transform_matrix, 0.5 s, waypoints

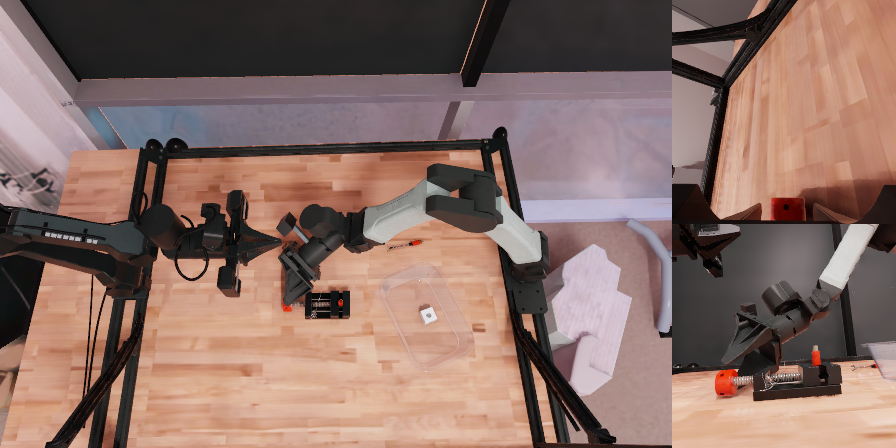R 536 52 29, 76 50 -42, -3 -61 -79, 45. Camera 448 340 1055, -2 -41 -91, -100 2 1
matrix: 0.651 -0.031 0.759 0.536 -0.612 -0.613 0.500 0.052 0.449 -0.790 -0.418 0.029; gripper: 0.045

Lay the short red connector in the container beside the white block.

matrix: 0.643 0.074 0.763 0.441 -0.181 -0.953 0.245 0.045 0.745 -0.295 -0.599 0.097; gripper: 0.074
